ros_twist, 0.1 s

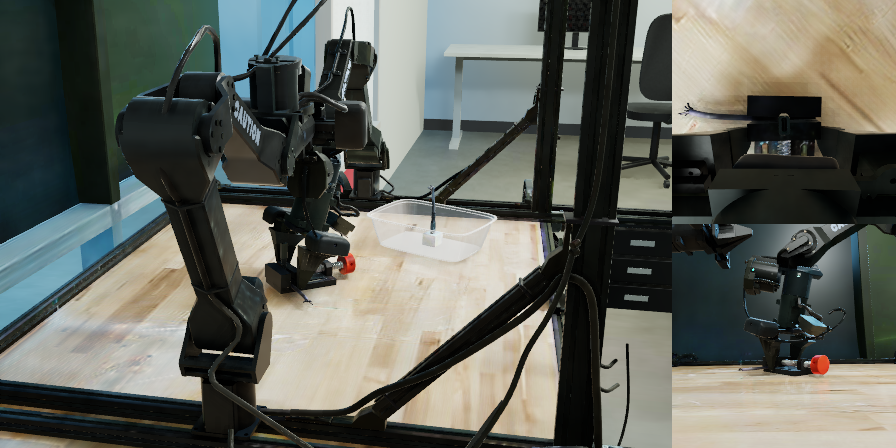R 472 -47 21, 18 -23 -96, -75 -66 2, 59. Camera 1664 246 489, -94 -17 -30, -18 98 0

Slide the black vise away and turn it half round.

twist: {linear: {x: 0.054, y: 0.010, z: -0.005}, angular: {x: -0.07, y: -0.09, z: 0.97}}
gripper: {position: 0.054}
